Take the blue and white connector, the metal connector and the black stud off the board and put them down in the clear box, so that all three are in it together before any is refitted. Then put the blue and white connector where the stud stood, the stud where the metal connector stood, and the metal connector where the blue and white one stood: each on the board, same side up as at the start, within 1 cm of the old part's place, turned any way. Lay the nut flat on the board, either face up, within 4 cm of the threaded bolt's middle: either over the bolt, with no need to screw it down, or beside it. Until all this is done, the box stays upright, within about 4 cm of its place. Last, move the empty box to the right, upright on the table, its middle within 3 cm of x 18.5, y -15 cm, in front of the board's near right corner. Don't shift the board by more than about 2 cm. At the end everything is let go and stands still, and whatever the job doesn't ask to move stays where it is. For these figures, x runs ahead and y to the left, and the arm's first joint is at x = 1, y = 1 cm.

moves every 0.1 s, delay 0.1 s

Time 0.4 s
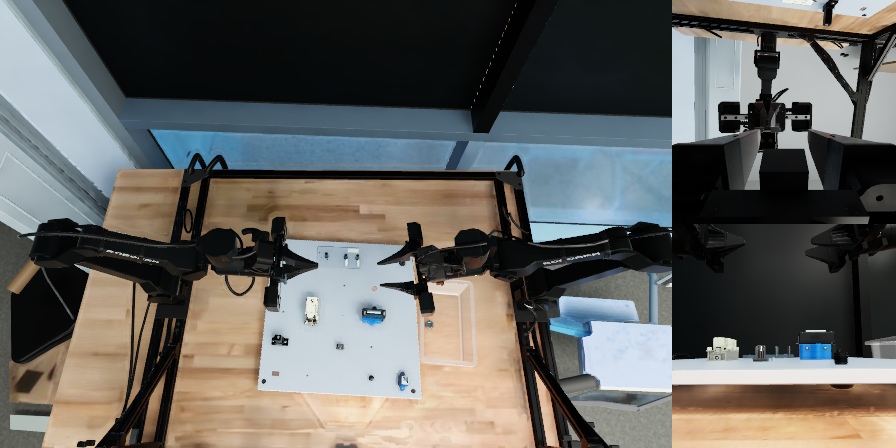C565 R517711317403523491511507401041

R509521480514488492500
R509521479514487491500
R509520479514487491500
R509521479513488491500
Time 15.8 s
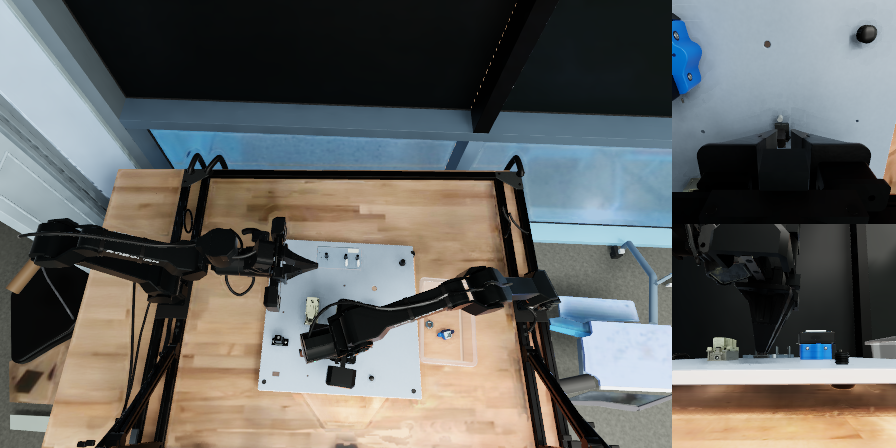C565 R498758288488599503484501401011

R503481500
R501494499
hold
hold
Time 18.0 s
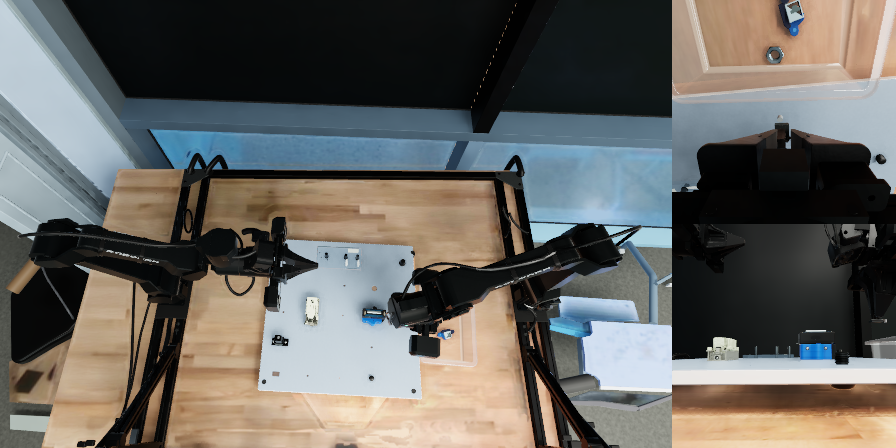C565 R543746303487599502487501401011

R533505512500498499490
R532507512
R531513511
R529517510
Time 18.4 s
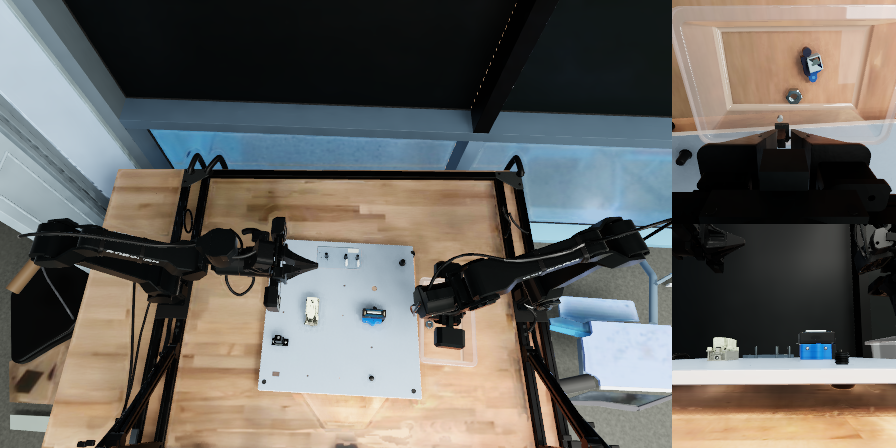C565 R556748307488599502489500401011

R522524508500499500490
R516525506
R509518504
R505515502
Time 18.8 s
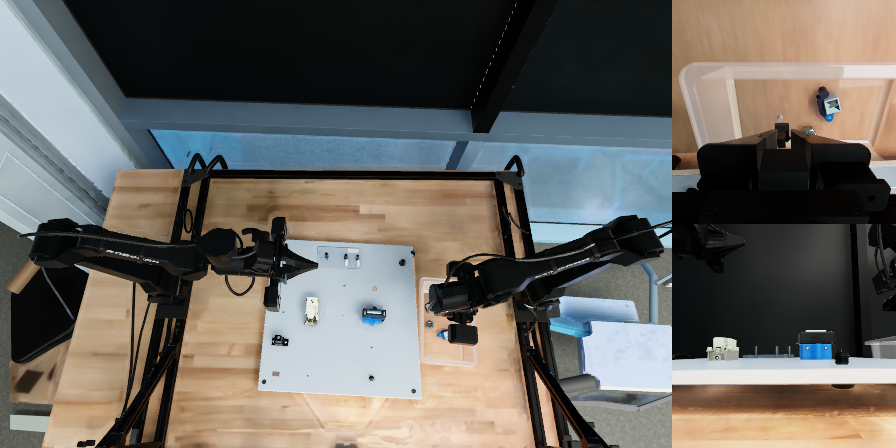C565 R564756310488599502490501401011

R502516501
R502516501
R501512501
R501509500
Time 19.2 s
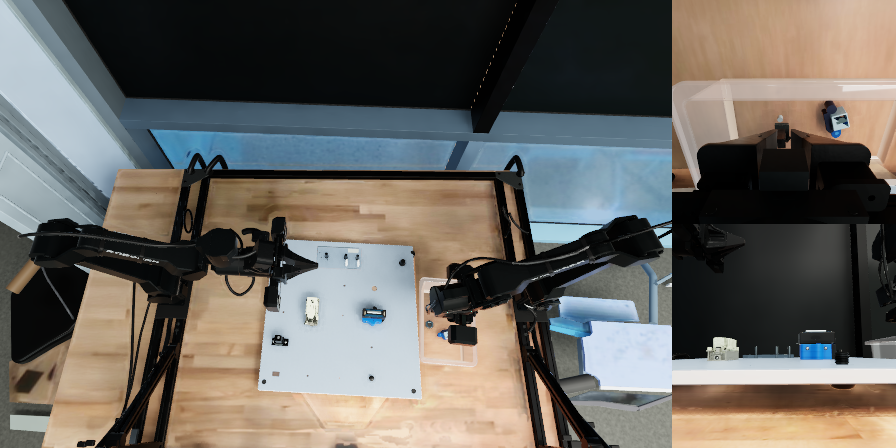C565 R566762311487599502490500401011

R501508500
R500507500
R500507500
R500506500
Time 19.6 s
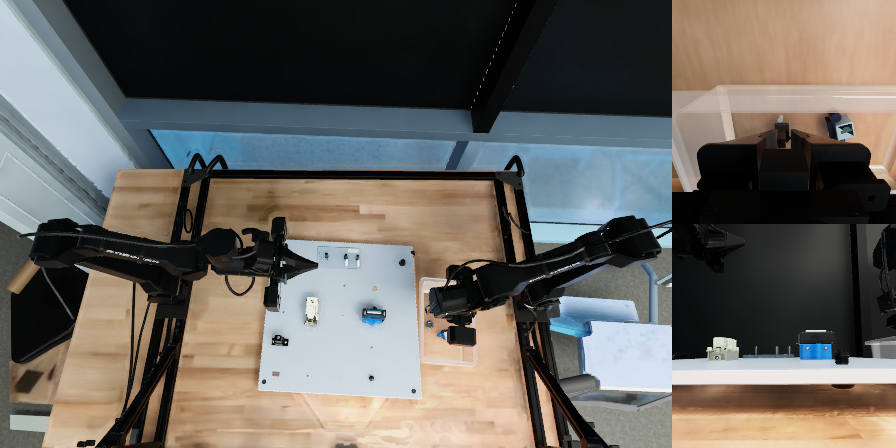C565 R566765311487599502490500401011

R500507500
R500505500
hold
hold
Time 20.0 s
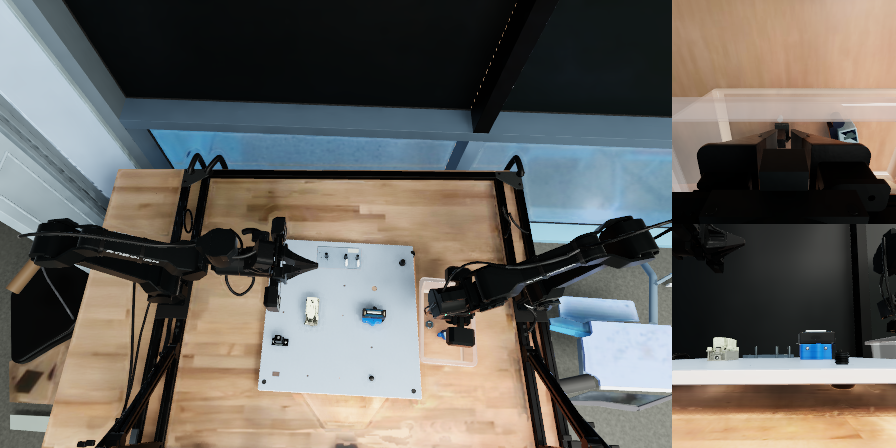C565 R566767311487599502490500401011

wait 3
R500500500500499500514
R500500500500500500510
R500500500500500500508
hold
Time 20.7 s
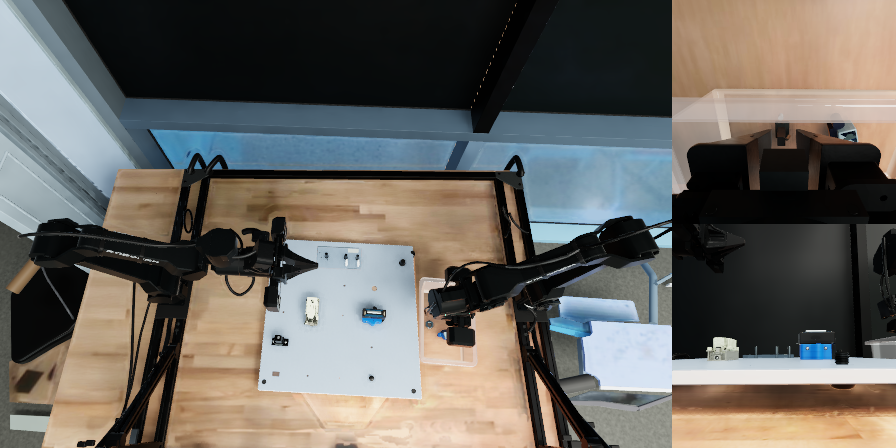C565 R566767311488599502490500400021

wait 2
R500492500
R501484500
R498474503500499500500
R497469506500499498500
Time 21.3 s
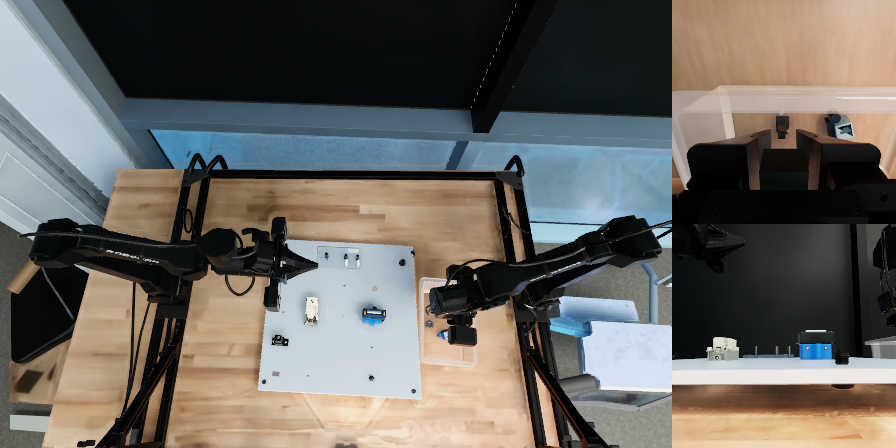C565 R566763311488599502490500400021

R493470513500499498510
R490474518500499498510
R487482524500499497506
R484487526500499497500
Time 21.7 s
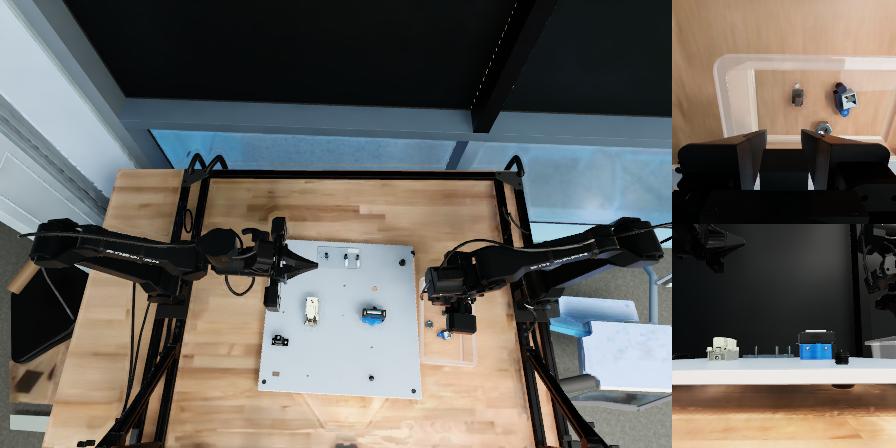C565 R563752317491600501491500400030

R483493528501499497500
R483496529501499497500
R483499530501499497500
R484499528500499497500
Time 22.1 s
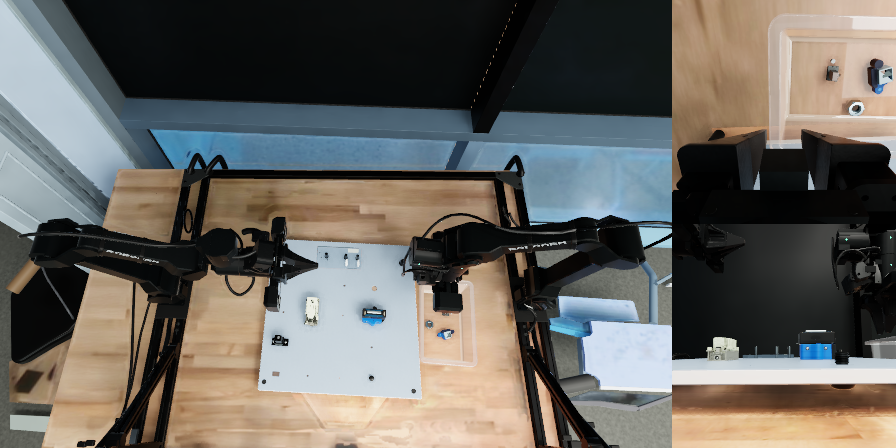C565 R556749328495600501492501400030

R489499517
R491500514
R491501514500500499500
R491500515
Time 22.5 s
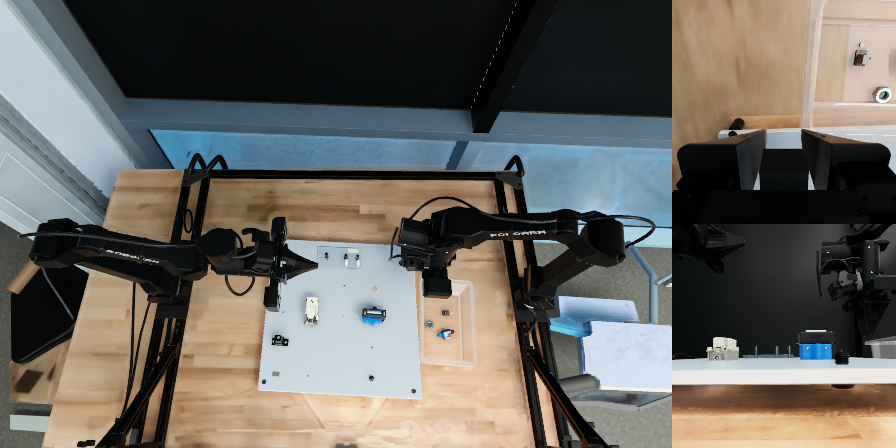C565 R552750335498600500493500400030

R492500512501499499500
R496501507
R497503506500500499500
R497504505
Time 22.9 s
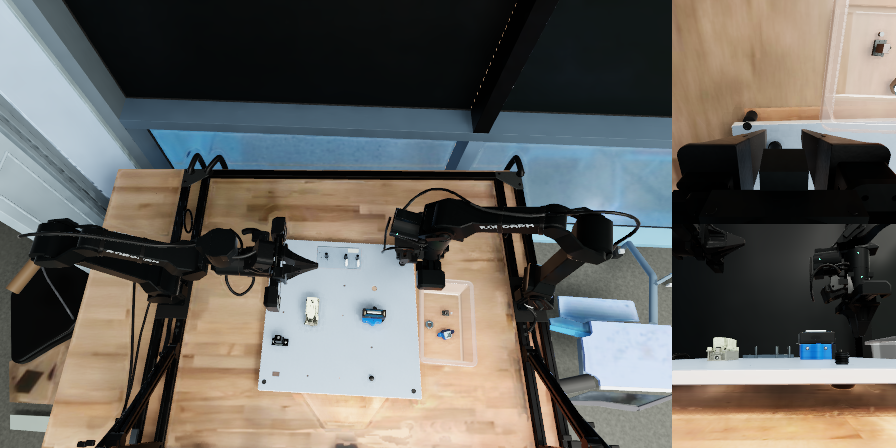C565 R550750339499600500493500400030

R497504505500500499500
R497503504
R497504503500499499500
R497504504
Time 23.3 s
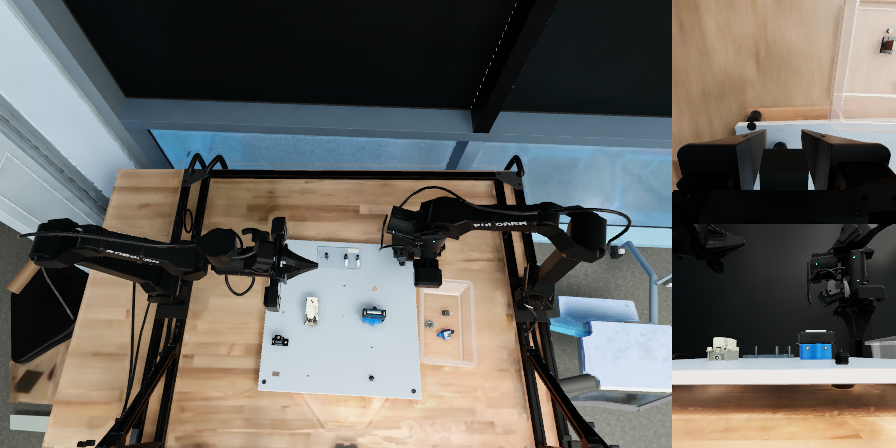C565 R549752341501600500493500400030

R497502503
R499501502
hold
hold
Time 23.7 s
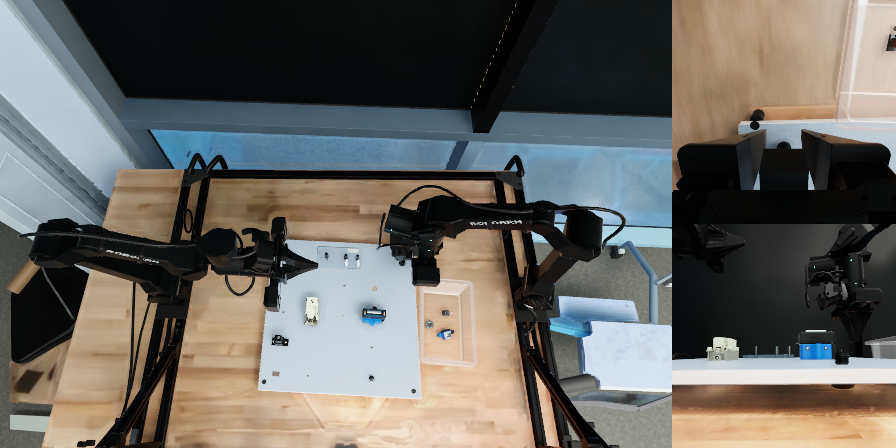C565 R548753342501600500494500400030

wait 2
R492500500
R482500500
R477505500
R478510500
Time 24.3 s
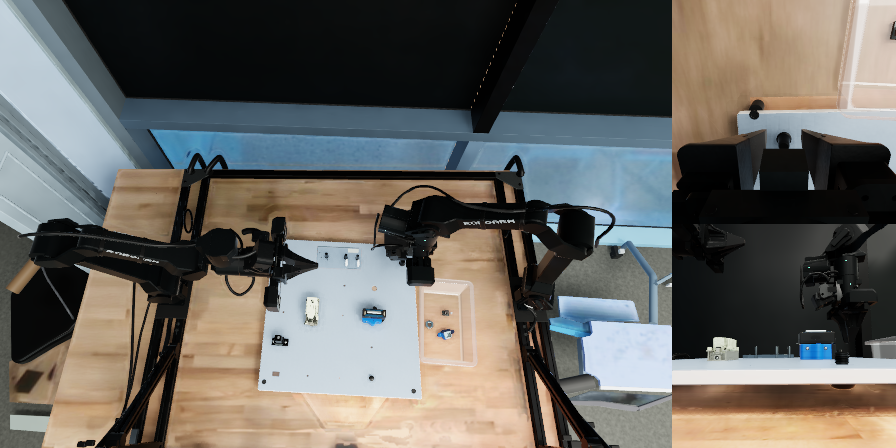C565 R544753342501600500495500400030

R486514500
R494515501
R498512500
R499508500
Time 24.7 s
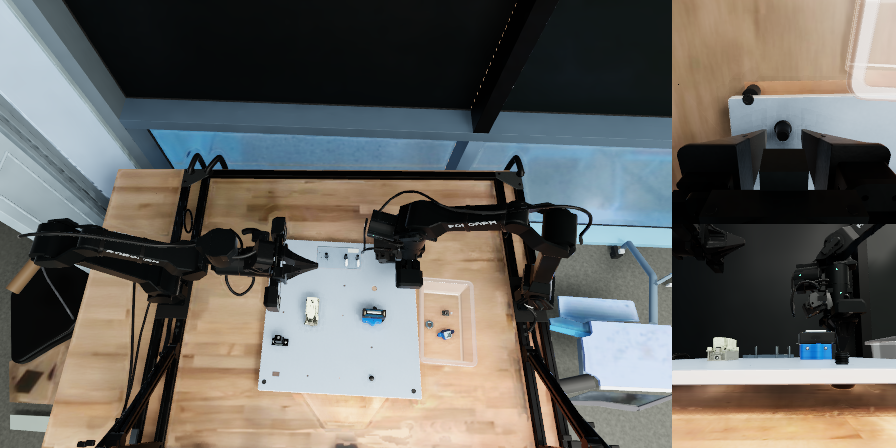C565 R539759342501600500495500400030

R499503500500500500476
R500501499500500499476
R499500500500500500486
R499500500500500500491
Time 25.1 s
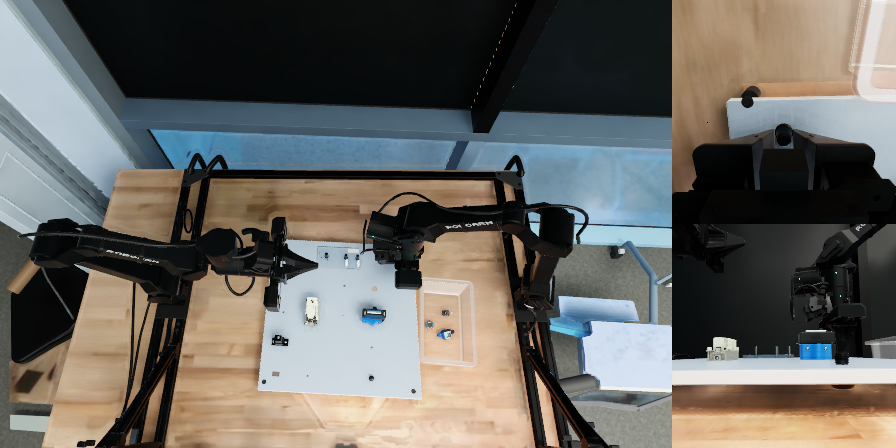C565 R539760342502600500494500400015

R500500500500500500492
R500500500500500500492
R500495500
R500489501
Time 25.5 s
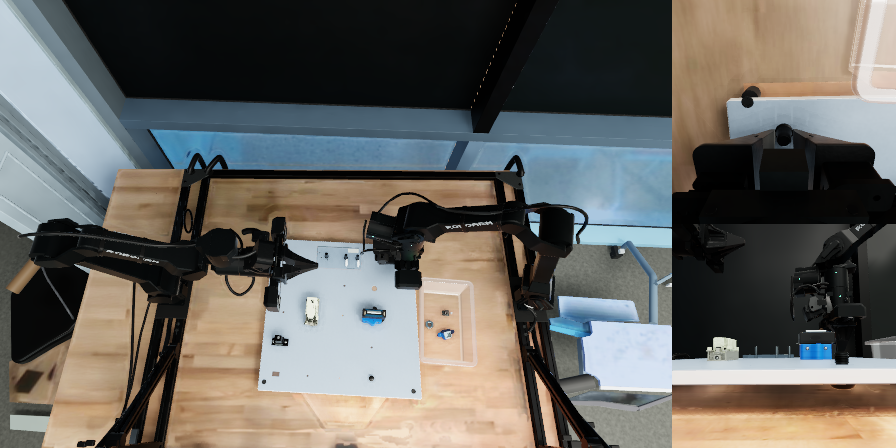C565 R539760342502600500495500400015

R500479500
R500472500
R500482500
R500494500
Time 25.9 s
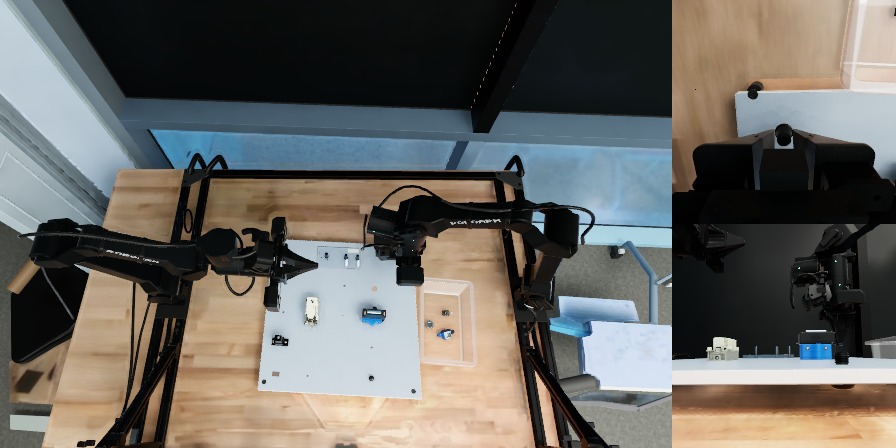C565 R539752342502600500495500400015

hold
hold
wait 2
R504497493
R509495486500501500490
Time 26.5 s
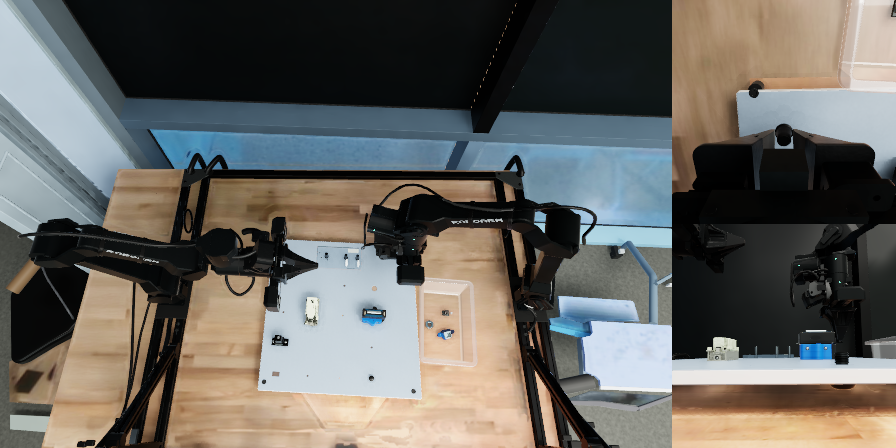C565 R539752342502600500495500400015

R515493478
R519492474
R520492472500501501490
R520494471
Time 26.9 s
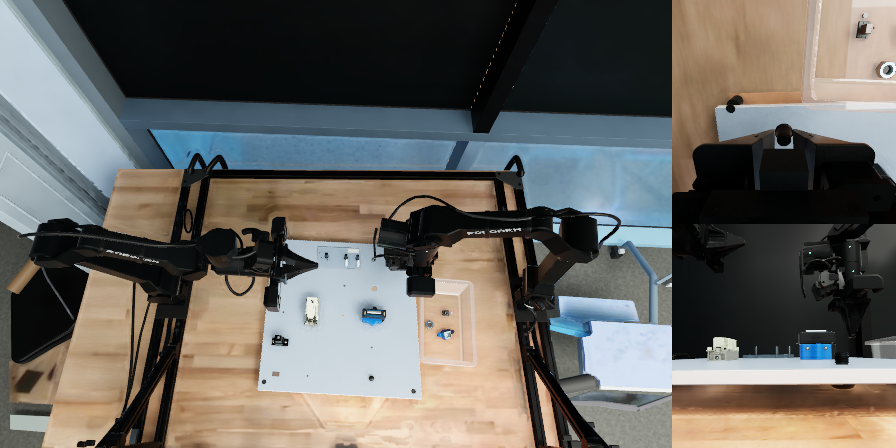C565 R545749333502600500494500400015

R520498471499501500490
R520501471
R519509473
R517515474500501500490
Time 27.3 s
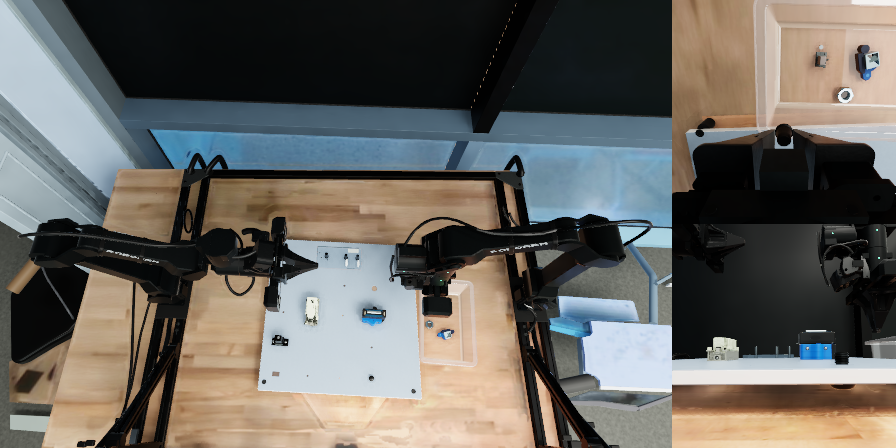C565 R553748322502600501493501400015

R514523479
R509525486500502500490
R505519492
R502516496
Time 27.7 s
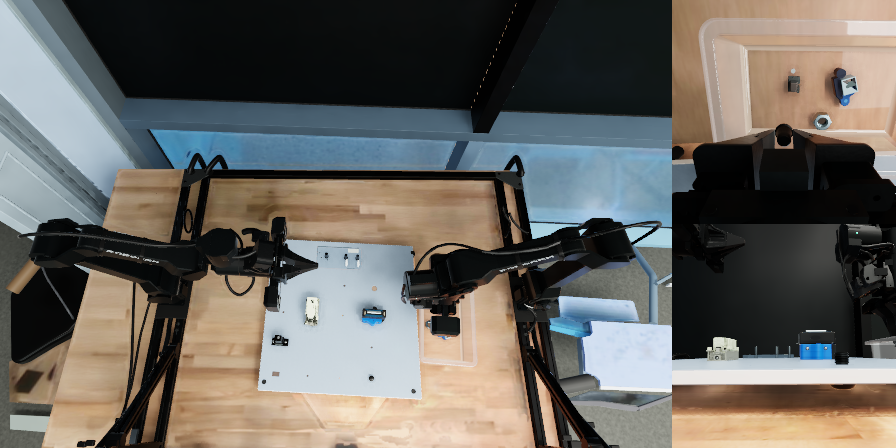C565 R557756314501600501491501400015

R501516498
R502516498
R501512499
R501510499
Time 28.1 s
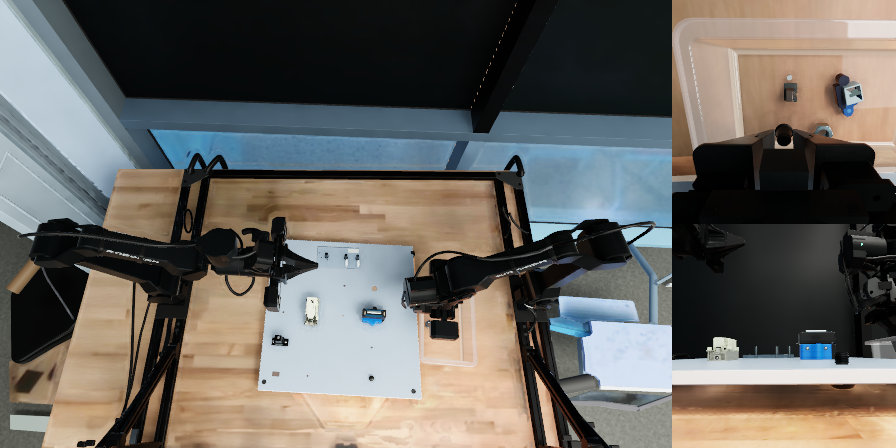C565 R558762313501600501491501400015

R501508499
R500507500
R500507500
R500506501
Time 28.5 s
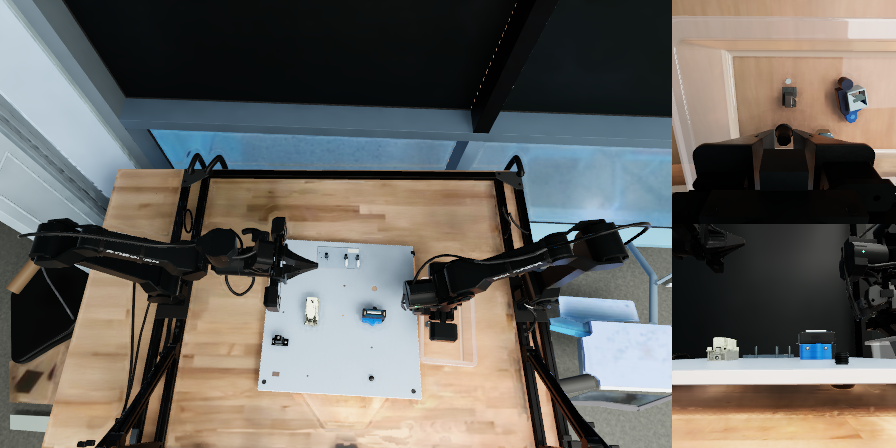C565 R558765313501600501491501400015

R500506500
R500505500
R500503500
hold
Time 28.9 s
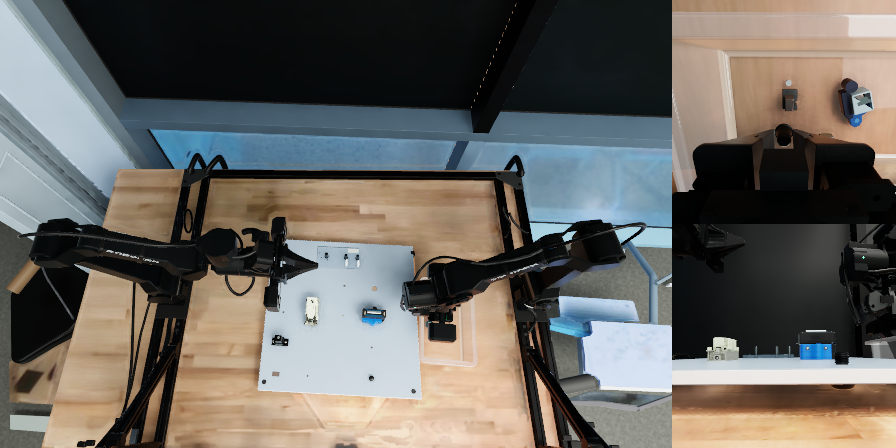C565 R558767313501600501491501400015

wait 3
R500500500500500500514
R500500500500500500510
R500500500500500500507
hold
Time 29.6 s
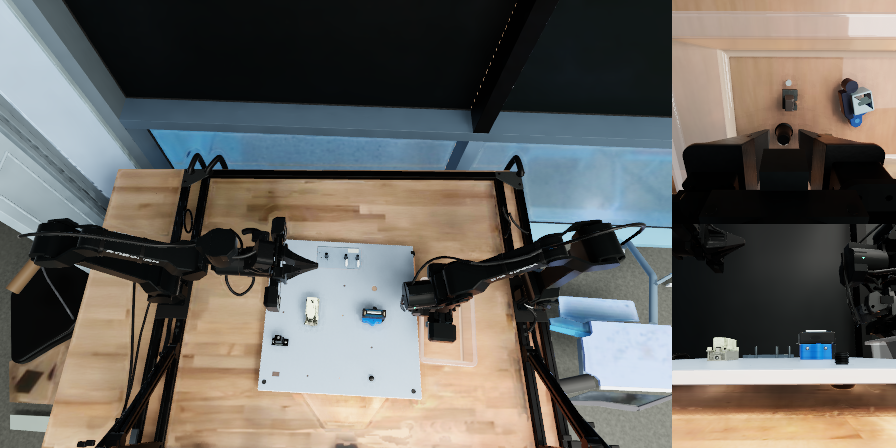C565 R558767313501600501491501400025

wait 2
R501493500
R501485500
R506479496499496502500
R513478492499491504500
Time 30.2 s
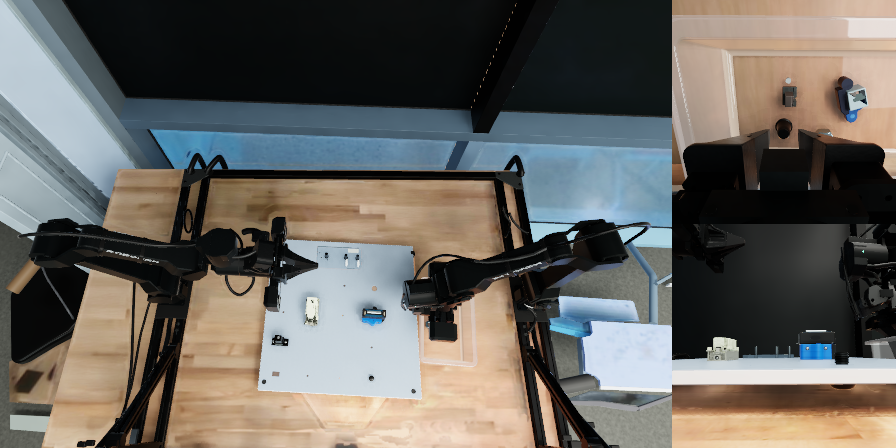C565 R559764313501600501491501400025

R516483489499490504512
R515489490499491503512
R513493492499493502508
R510494494499494502500
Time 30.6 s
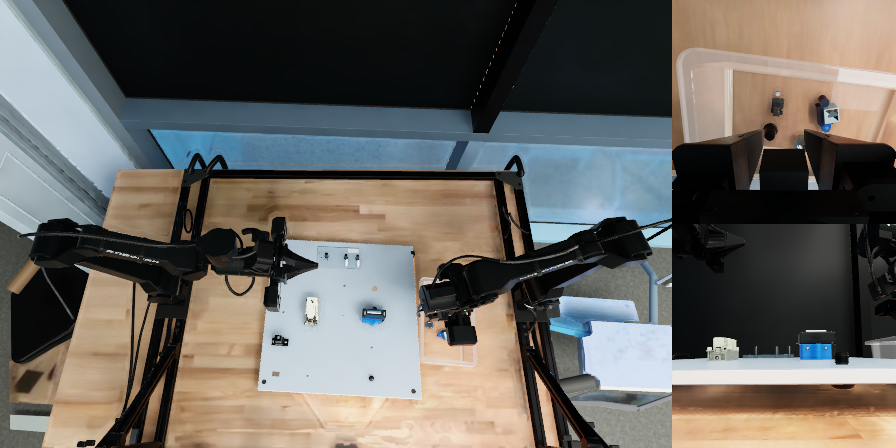C565 R564757309496600499504500400036

R506497496500497501500
R505498497500497501500
R505498497499496502500
R506498496499495502500
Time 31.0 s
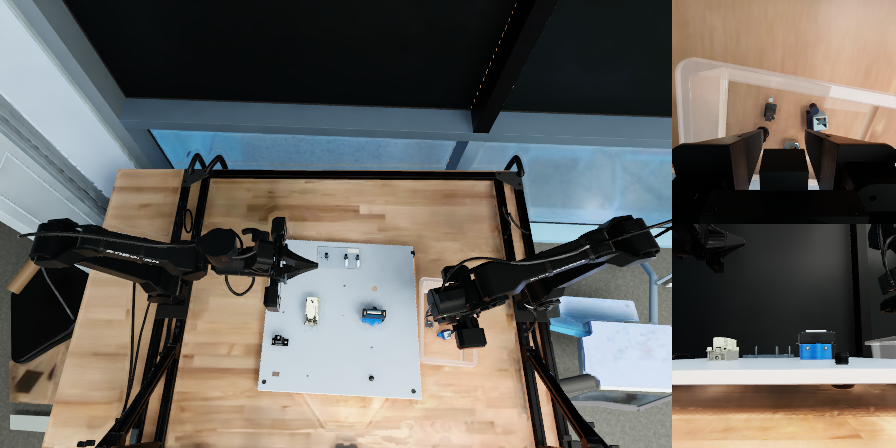C565 R567756308494600498509499400036

R506498497500496501500
R505498497500496501500
R505498497499496501500
R504499497499497501500
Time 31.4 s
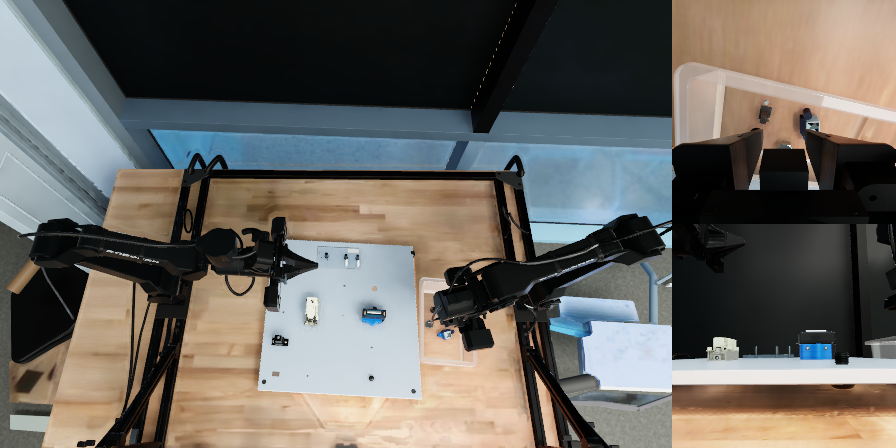C565 R569755307492600497515499401036

R502500499
hold
hold
hold
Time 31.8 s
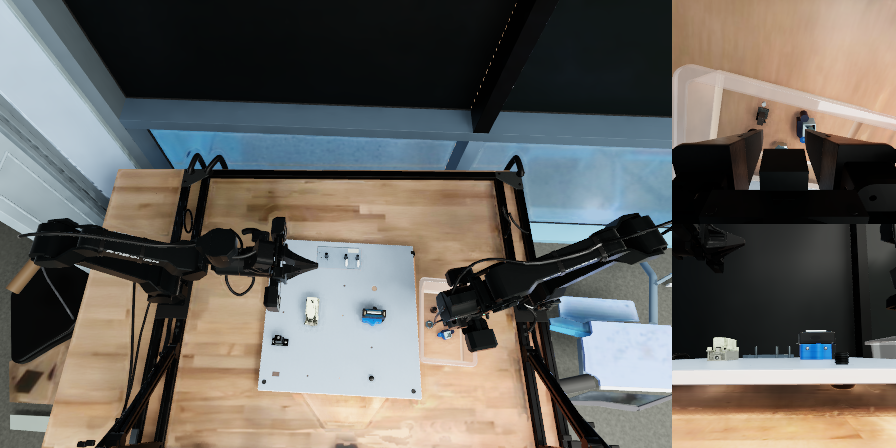C565 R569755306492600497517498401036

R497504495501500497500
R494508490502500495500
R492513485503500494500
R490517483503500494500
R492519486502500496500
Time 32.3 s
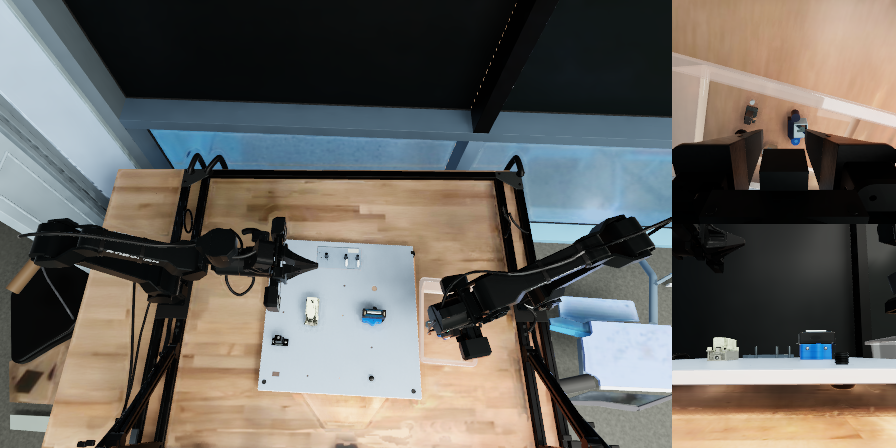C565 R567759302498600499517500401036

R493518490
R497516495
R500515499
R500510500
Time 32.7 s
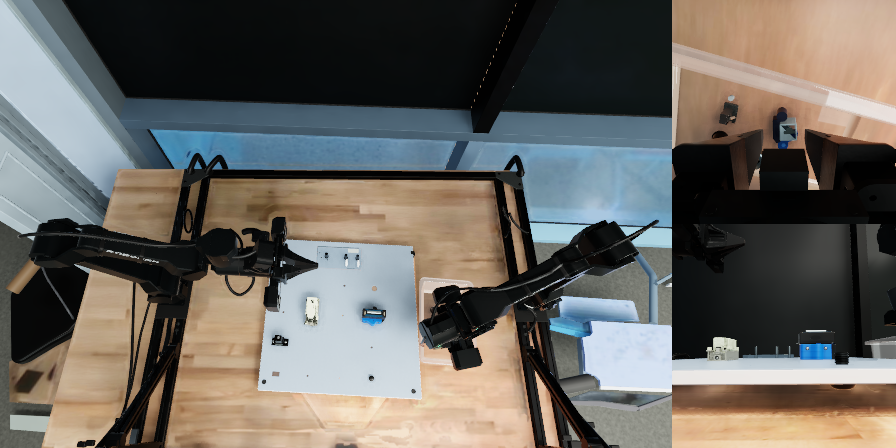C565 R565765299500600500517500401036

R500507500
R500503500500500499474
R500501500500500499474
R500500500500500500483
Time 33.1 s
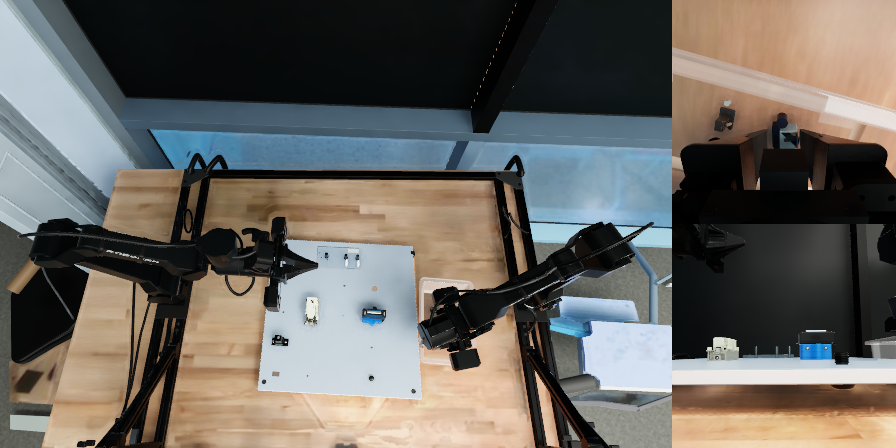C565 R565768299501600501517501401025

R500500500500500500488
R500500500500500500488
R499500500500500500488
R500495500
R499489500
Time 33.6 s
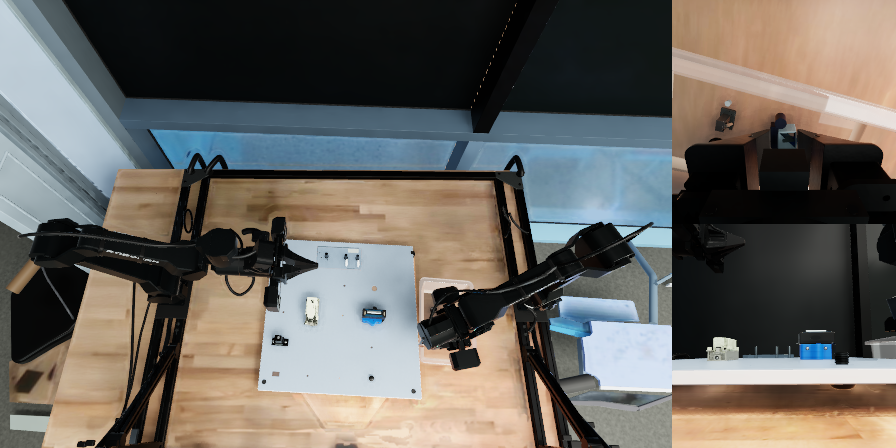C565 R565768299501600501517501401023

R500479500
R501471500
R501468500
R500467500
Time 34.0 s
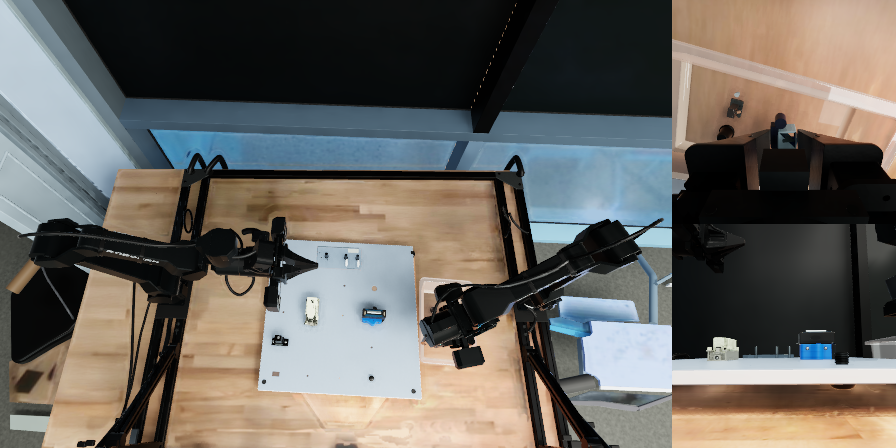C565 R565759299501600501517501401023

R500481500
R500493500
hold
hold
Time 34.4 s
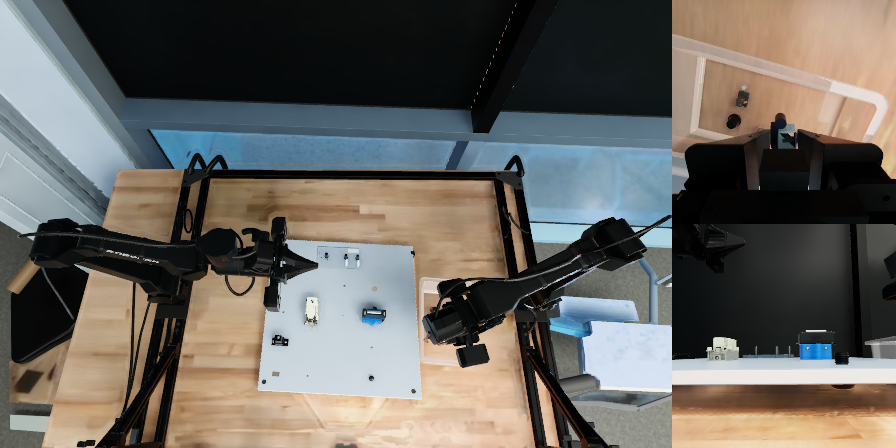C565 R565752299501600501517501401023

hold
R496499506500501500490
R492497513500502500490
R487496522500503500490
R485495526501503500490
R484494528501503500490
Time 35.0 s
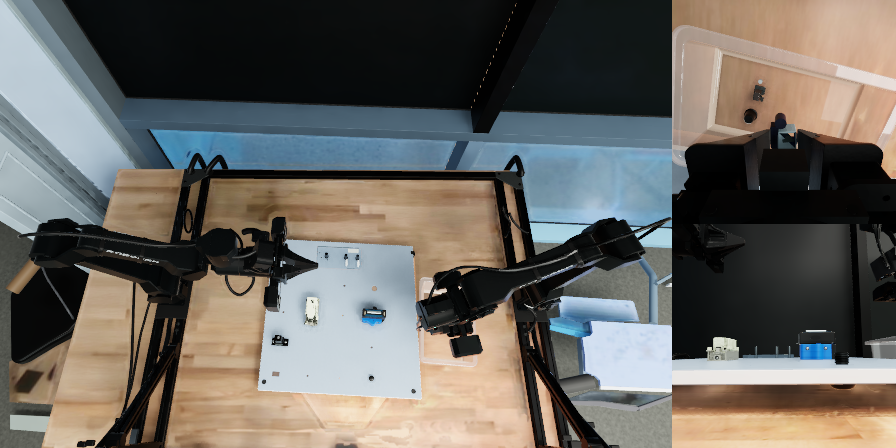C565 R562751303501600501514500401023

R483493528501503500490
R484494529
R483494529500502500490
R483494529500503500490
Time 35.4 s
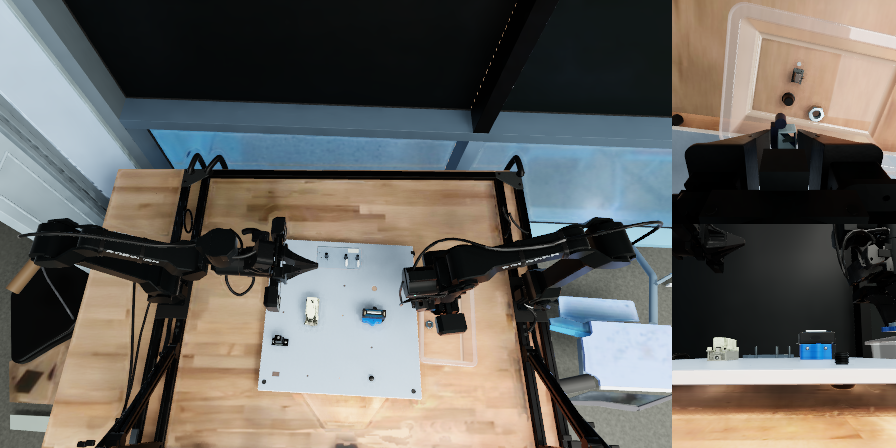C565 R555749316501600501510501400023

R483494529500504500490
R484496528500503500490
R484497529501503500490
R484501529501503500490
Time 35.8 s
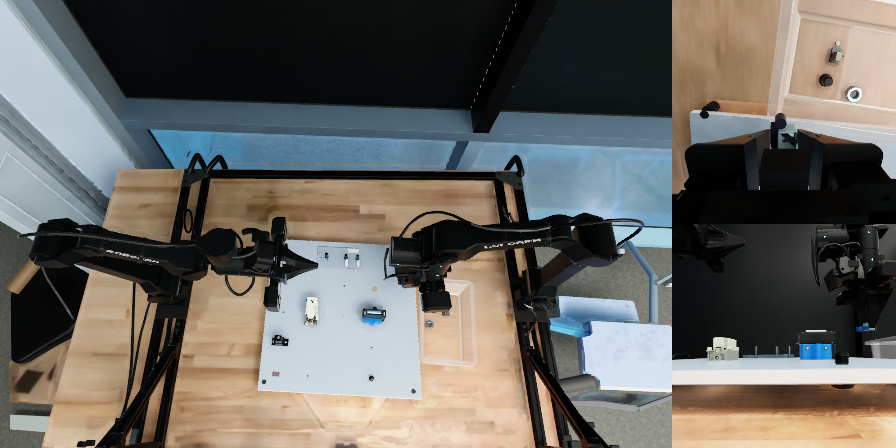C565 R548747328501600501505501400023

R483502529500503500490
R484508526500503500490
R486512522
R491511514
